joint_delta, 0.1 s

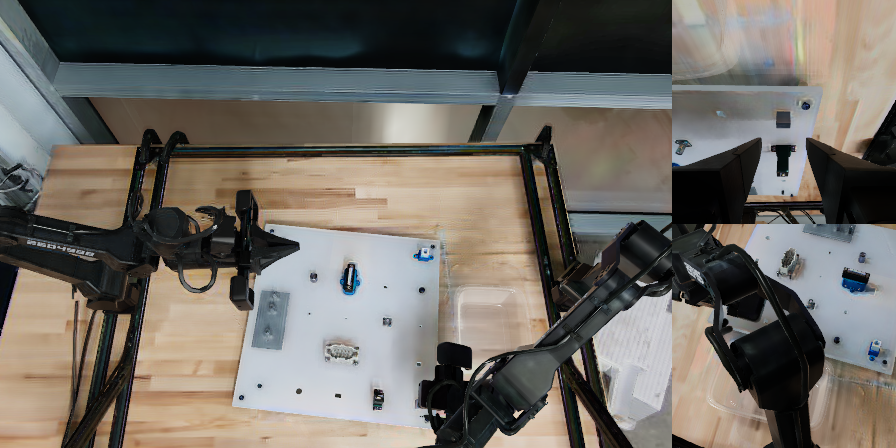R joints 43 100 66 -38 19 46, 308 212 85, 42 -5 -91, 10 99 -1, 41. Camera 473 307 1043, 0 -42 -91, -100 0 0

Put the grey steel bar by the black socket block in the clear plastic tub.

R490514494518493492499
